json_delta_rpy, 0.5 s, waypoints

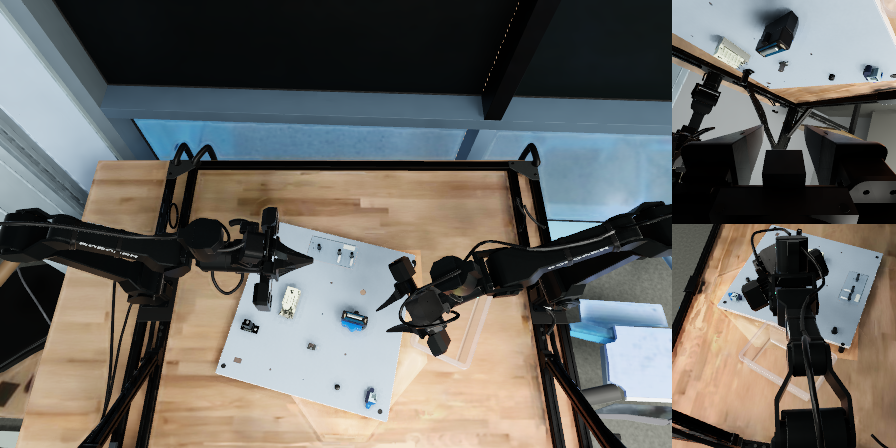R 383 93 175, 81 25 -54, -46 83 -31, 40. Camera 470 309 1046, 2 -43 -90, -100 -2 -1

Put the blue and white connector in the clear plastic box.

{"arm": {"position": {"x": -8.2, "y": 93.4, "z": -77.9}, "rotation": {"roll": -18.2, "pitch": 22.1, "yaw": 19.4}}}
